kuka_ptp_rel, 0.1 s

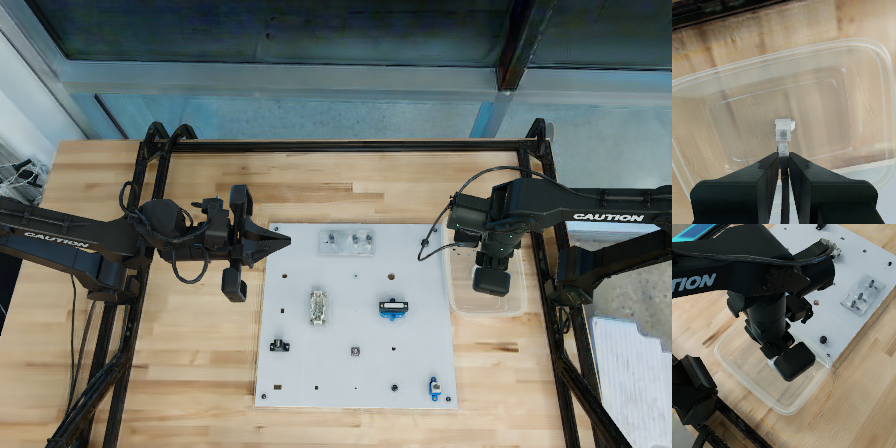R joints -15 69 45 -66 0 -2, 165 -45 92, -1 0 -100, 22 98 0, 8. Camera 442 311 1013, 2 -43 -90, -100 -1 -2

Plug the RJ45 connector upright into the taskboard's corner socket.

PTP_REL {A1 6.47, A2 0.30, A3 3.56, A4 -3.05, A5 0.59, A6 5.92}
GRIP(0.0)
